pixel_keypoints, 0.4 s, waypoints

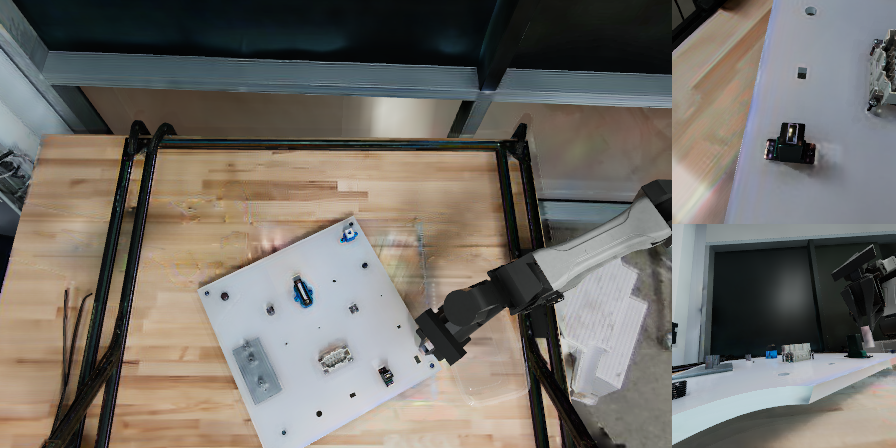R 177 240 942, -58 66 48, -59 -75 31, 13. Camera 1052, 2 -38 -93

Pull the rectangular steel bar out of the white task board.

R616631471590692495582682489
